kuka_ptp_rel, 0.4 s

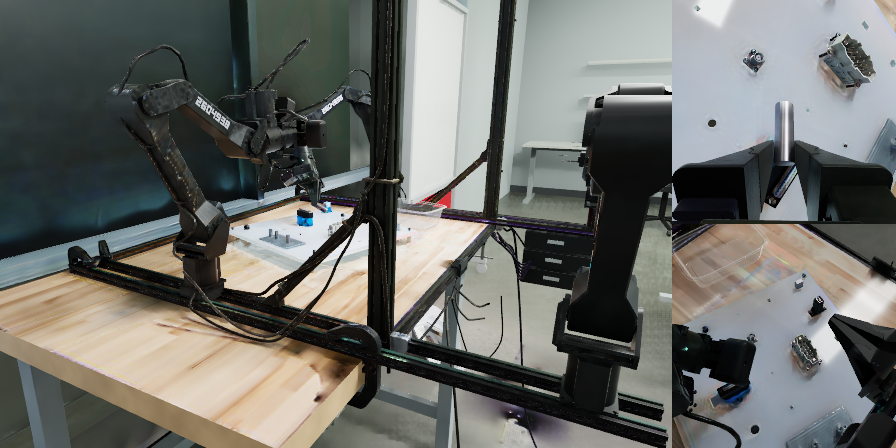R joints -21 116 86 -54 -30 47, 405 -60 95, 27 43 -86, 85 31 42, 16. Camera 1508 627 375, -84 -47 -26, -49 87 0

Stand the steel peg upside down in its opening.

PTP_REL {A1 6.35, A2 -0.27, A3 3.53, A4 11.79, A5 16.71, A6 -21.42}
GRIP(0.0)
